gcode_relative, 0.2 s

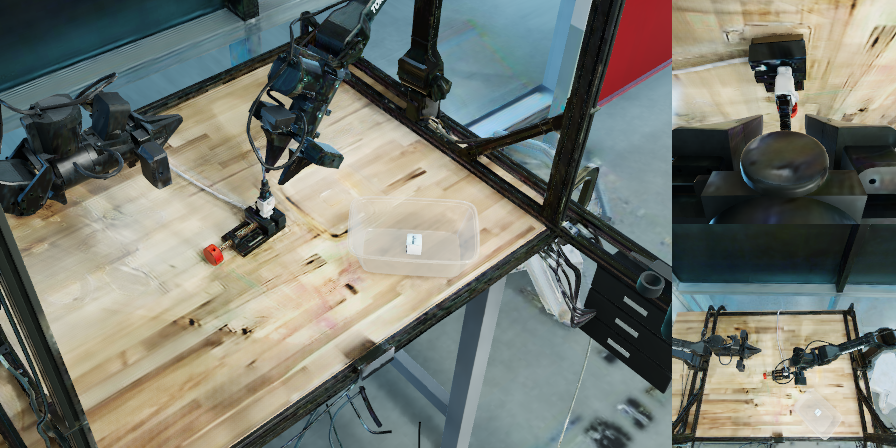R 395 50 117, 60 2 -80, -2 100 1, 36. Camera 968 913 1035, -44 -55 -71, -78 63 0

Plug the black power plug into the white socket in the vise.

G91 G1 X-26.1 Y0.1 Z24.7 A0.0 B0.0 C0.0 S37.0
